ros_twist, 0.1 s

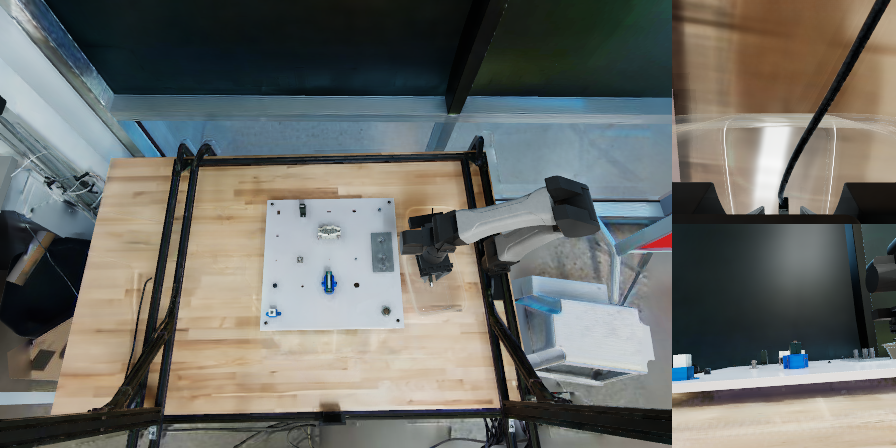R 180 41 30, -3 0 -100, -99 -14 3, 31. Camera 439 317 1078, 0 -39 -92, -100 2 -1

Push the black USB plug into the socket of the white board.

twist: {linear: {x: -0.003, y: 0.001, z: -0.008}, angular: {x: 0.00, y: 0.00, z: 0.00}}
gripper: {position: 0.031}
